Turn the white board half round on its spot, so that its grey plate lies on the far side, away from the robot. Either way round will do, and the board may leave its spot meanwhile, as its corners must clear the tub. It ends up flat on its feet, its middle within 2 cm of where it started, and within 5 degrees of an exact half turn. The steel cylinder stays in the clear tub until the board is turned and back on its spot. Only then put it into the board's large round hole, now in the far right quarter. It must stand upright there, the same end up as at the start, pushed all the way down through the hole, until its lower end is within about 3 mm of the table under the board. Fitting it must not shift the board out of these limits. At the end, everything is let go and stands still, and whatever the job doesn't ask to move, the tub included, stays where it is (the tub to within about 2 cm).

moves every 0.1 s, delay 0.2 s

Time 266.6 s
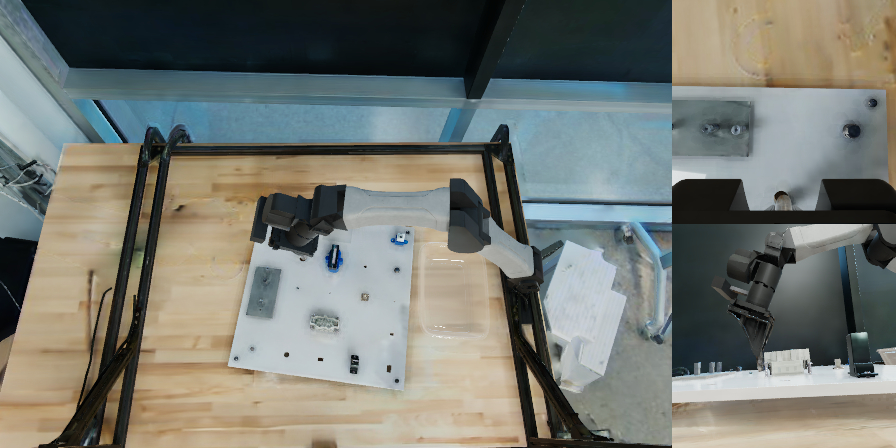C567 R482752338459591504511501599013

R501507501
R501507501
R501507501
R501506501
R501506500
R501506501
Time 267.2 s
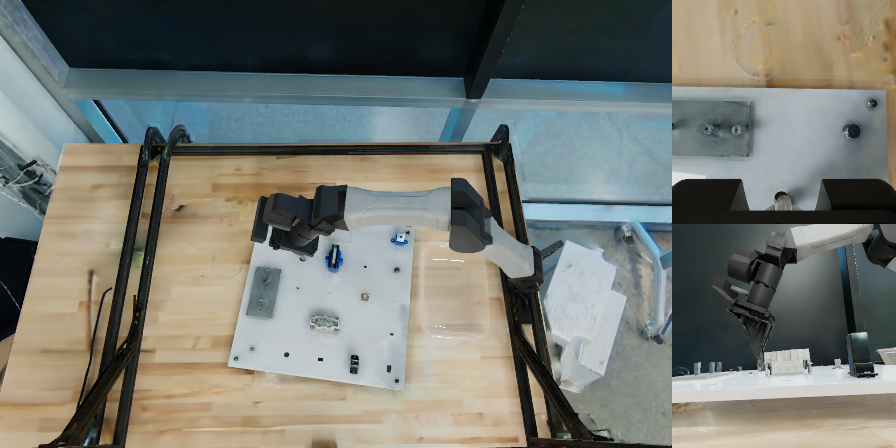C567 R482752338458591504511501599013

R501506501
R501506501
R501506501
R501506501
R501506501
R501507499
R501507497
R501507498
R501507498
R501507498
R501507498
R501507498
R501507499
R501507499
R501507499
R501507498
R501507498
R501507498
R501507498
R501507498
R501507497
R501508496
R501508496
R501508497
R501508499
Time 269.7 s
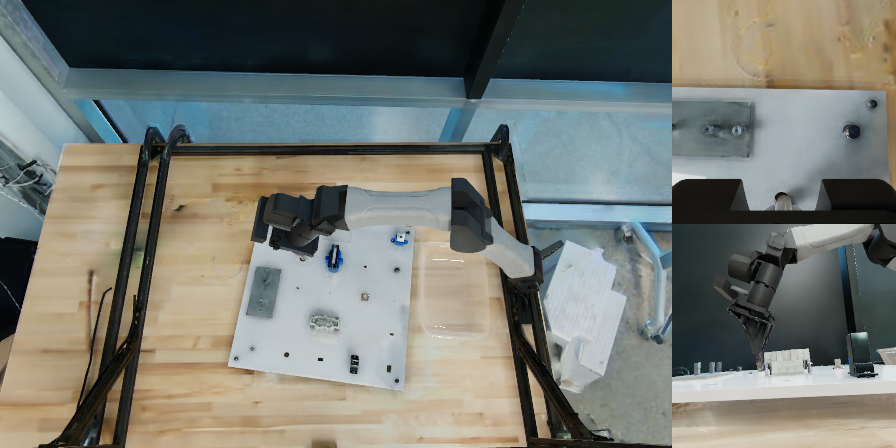C567 R481752338458590503511501599013

R504507499
R504503499
R504500499
R504499500
R504500500
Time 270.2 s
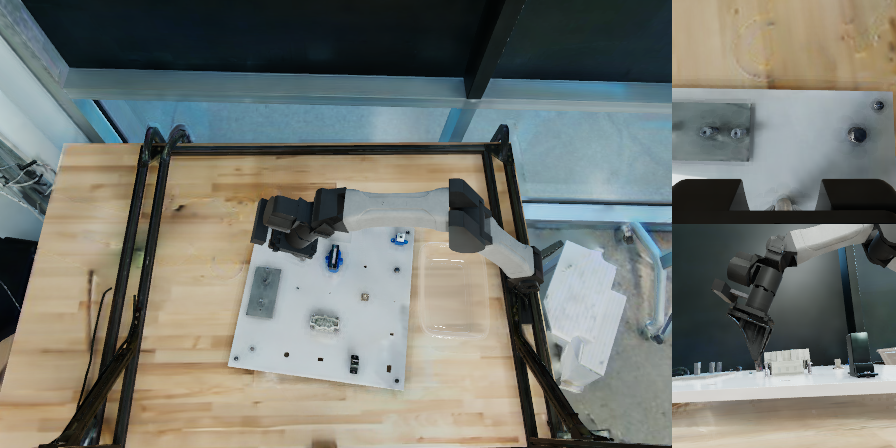C567 R481754338457590503511502599013

R504499500
R504499500
R504499500
R503500500
R503499500
R503499500
R503500500
R503500500
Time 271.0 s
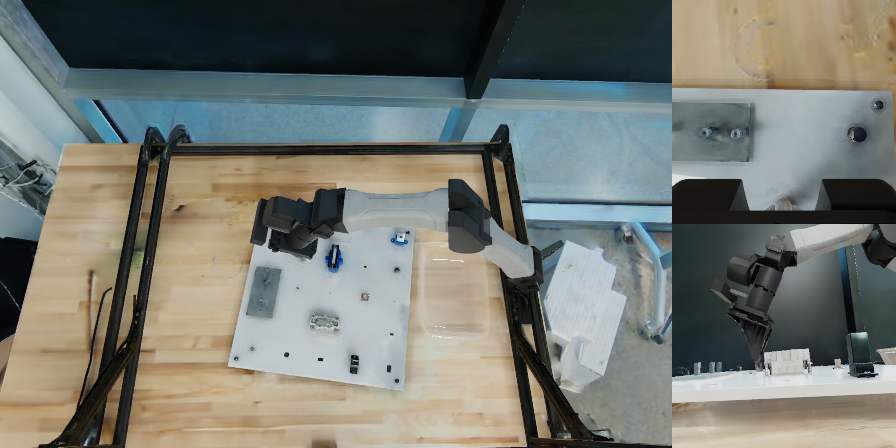C567 R481754338457590504511501599013

R501502502
R498505505
R499506505
R499508503
R499508501500500502490
R500509501500500504490
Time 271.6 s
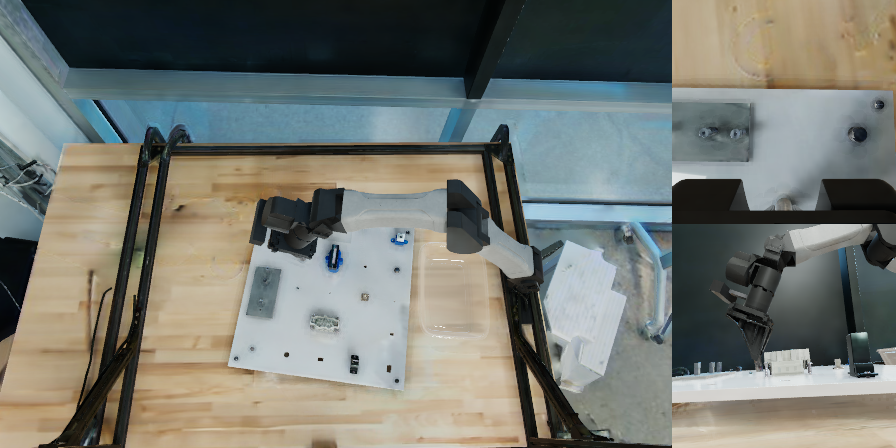C567 R481754338458591504511501599013

R500511501501500505490
R499510501501499507490
R497502501501499508490
R496498502501499509490
R496499502501499509490
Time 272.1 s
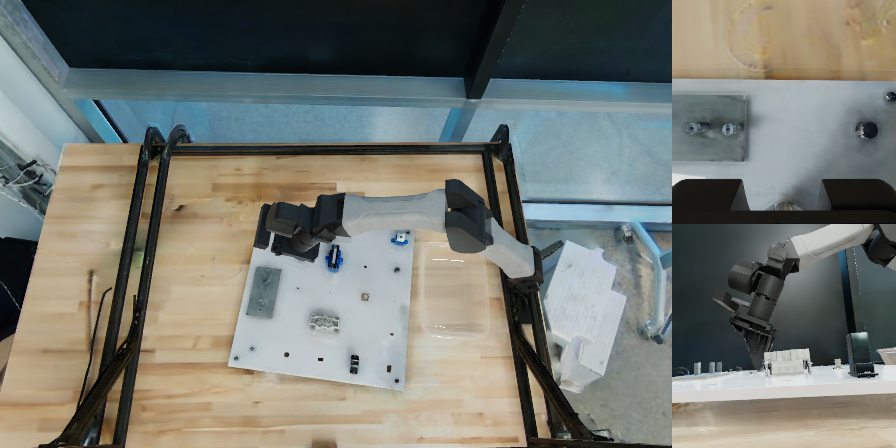C567 R482759338457590504511501599013

R497501501501499508490
R496501501501499507490
R497501502500499505490
R496501502500499504490
R497501501500499504490
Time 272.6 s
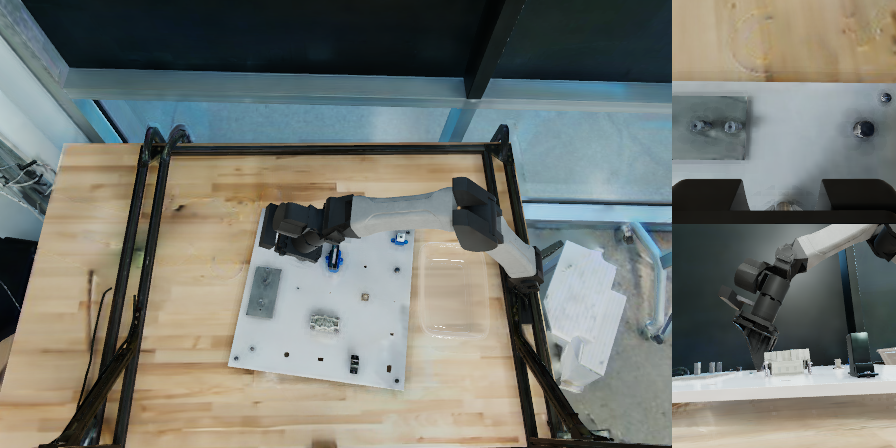C567 R482759338452588505511501599013

R497501501500499504490
R496501501500499504490
R496501501
R497501501
R497501501
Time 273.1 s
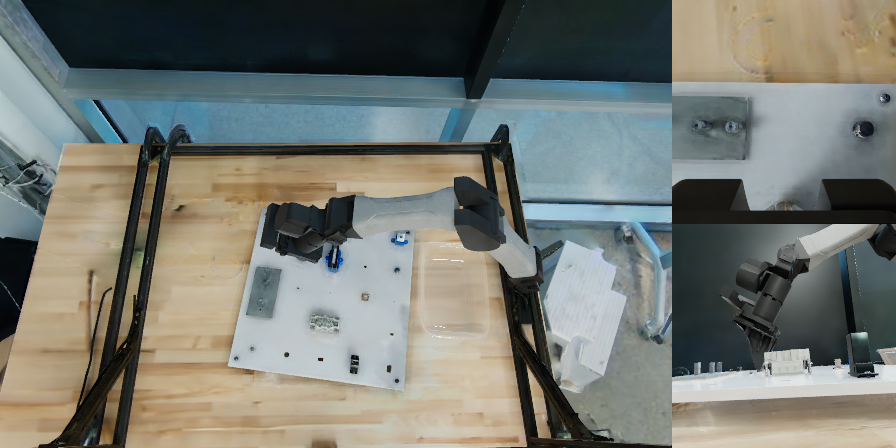C567 R482759338450587505511501599013

R497501501
R497501501
R497501501
R497501501
R497501501
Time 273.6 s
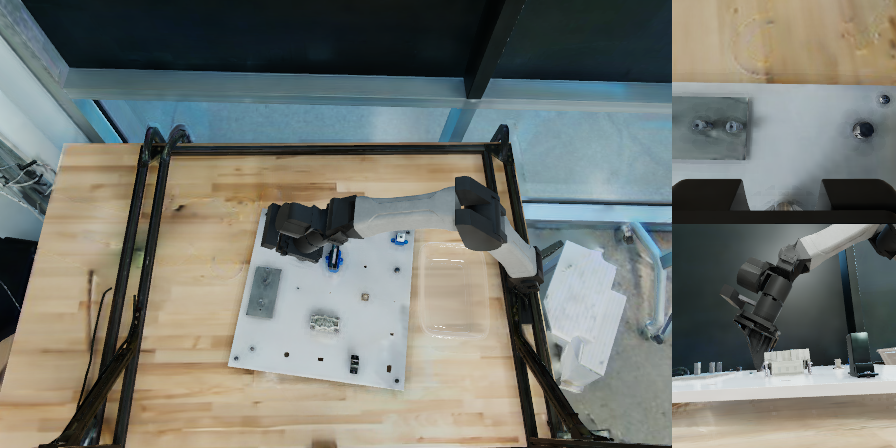C567 R482759338450586505511501599013

R497501501
R497501501
R499498502501501500521
R501495504501501500521
R501492504501501500531
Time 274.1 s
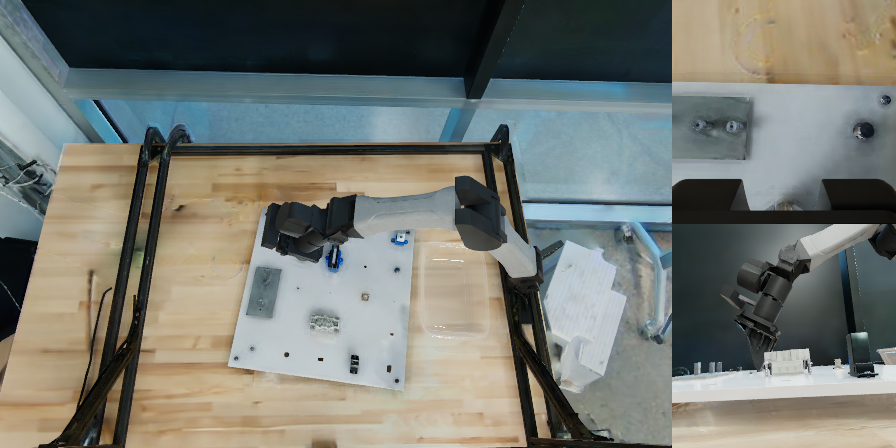C567 R482759338449586504510502599013

R502489502500500500512
R504479499500500500506
R506470497
R512454496
R515437495
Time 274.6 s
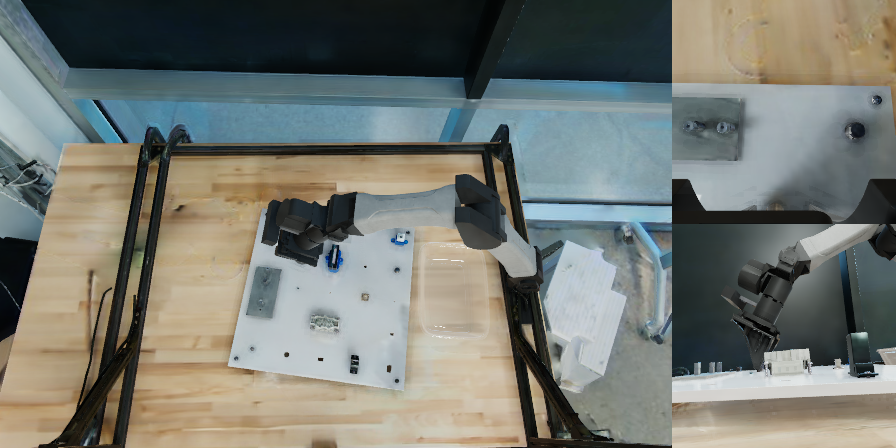C567 R483759340450586505511501599044

R511438496500500504500
R506445496501500505500
R502458496500500505500
R502471497500500503500
R503476496
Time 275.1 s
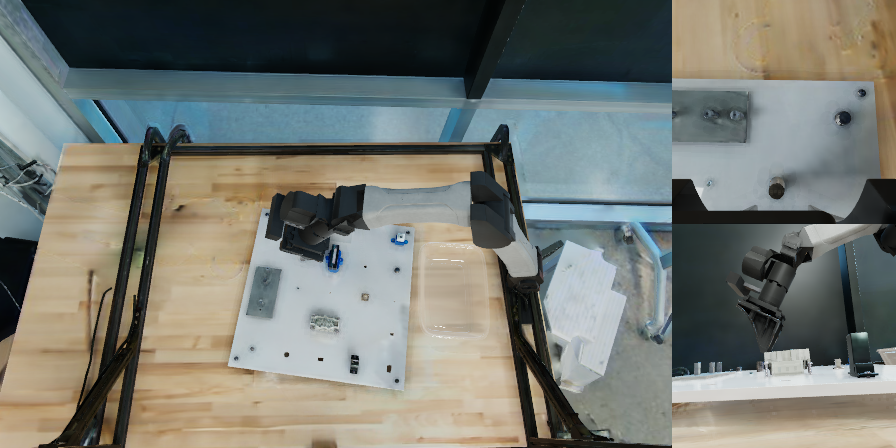C567 R486750339451587504511501599043

R502476496
R501476497500500503500
R499478498500500504500
R498484499500500504500
R499494499
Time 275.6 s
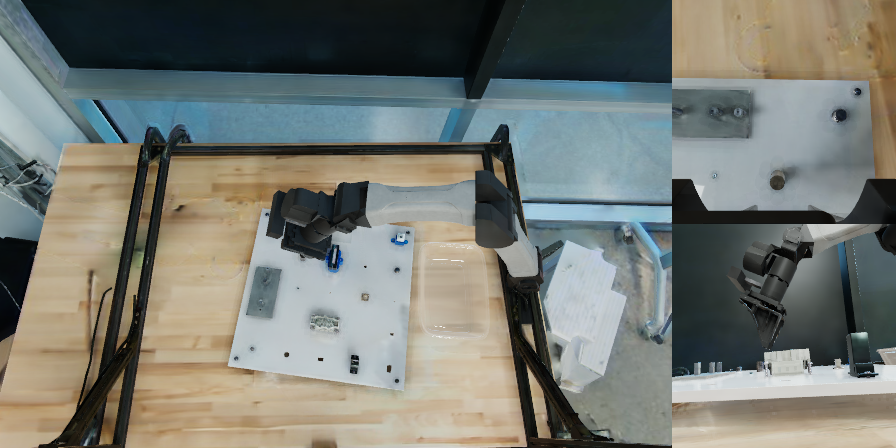C567 R487747339451587504511501599043

R500503499
R500507499
R500507499
R500507500
R500507500
R500507500
R500507499
R500507500
R500507500
R501506500
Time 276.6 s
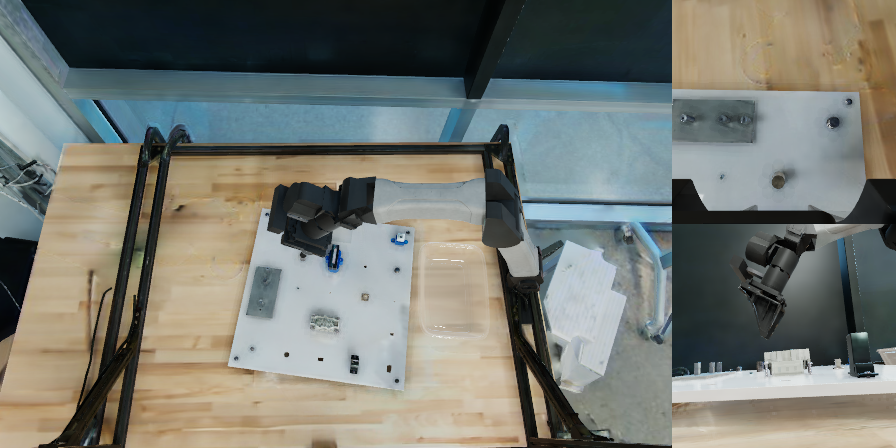C567 R486742339448585505511501599043

R501506499
R501505500
R500504500
R500503500
R500502500
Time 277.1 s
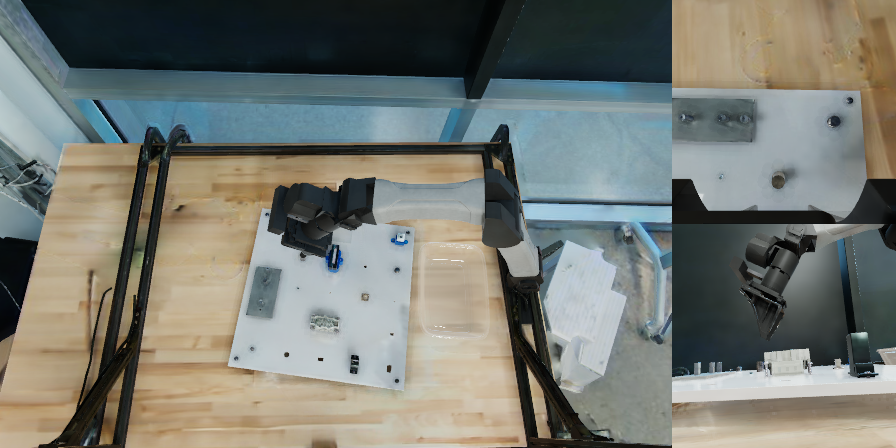C567 R487743339448585505511501599043

hold
hold
hold
hold
hold
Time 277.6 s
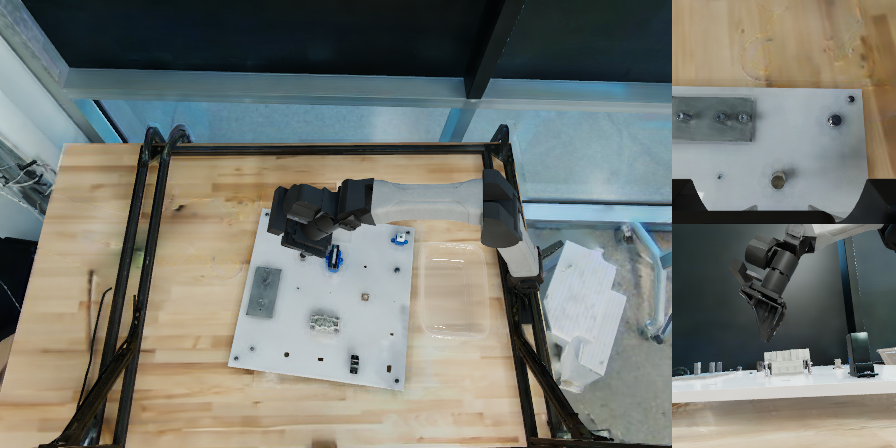C567 R487744339449586505511501599043

hold
hold
hold
hold
hold
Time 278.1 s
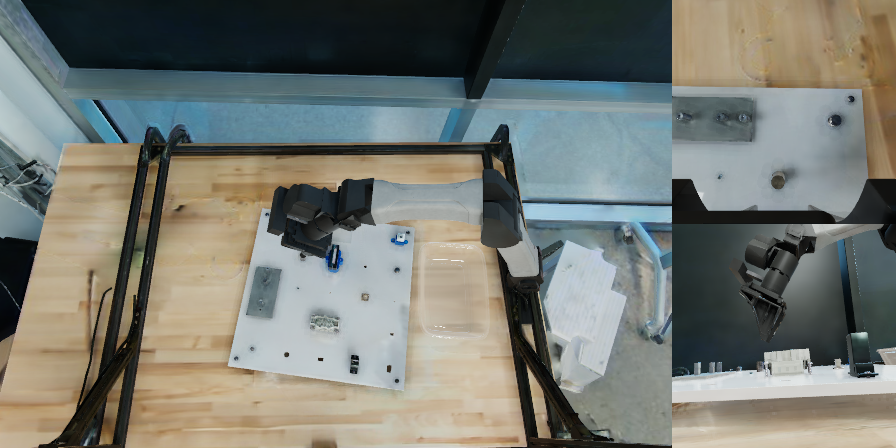C567 R487744339449586505511501599043

hold
hold
hold
hold
hold
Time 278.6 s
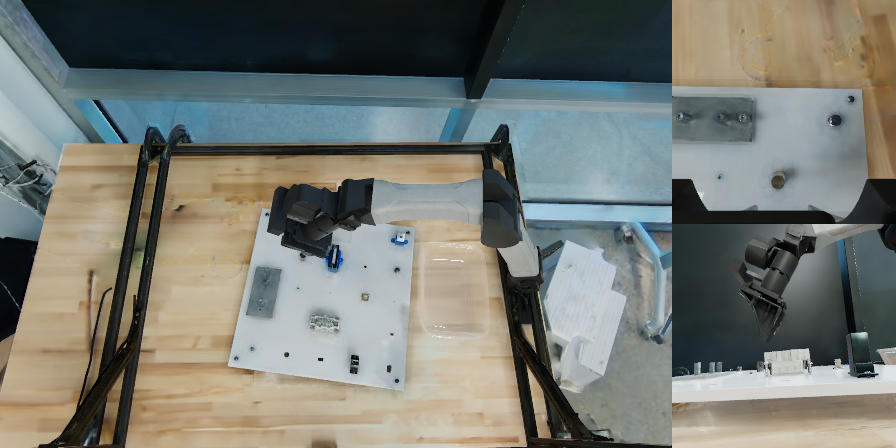C567 R487744339449586505511501599043

done
